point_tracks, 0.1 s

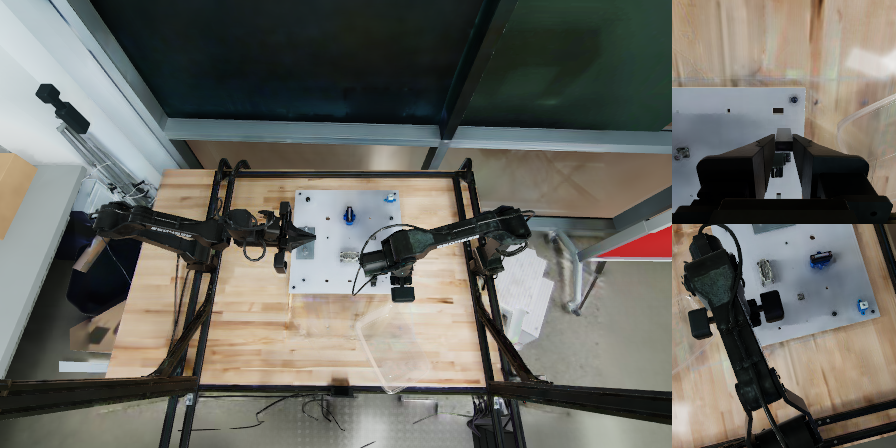R 188 152 935, 13 42 90, 0 91 -42, 16. Camera 1041, -1 -42 -91
0: (402.0, 262.9, 0.827)
1: (399.1, 269.6, 0.943)
2: (400.1, 281.4, 0.927)

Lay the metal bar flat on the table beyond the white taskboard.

0: (401.3, 263.2, 0.827)
1: (398.6, 272.5, 0.939)
2: (399.1, 279.1, 0.930)
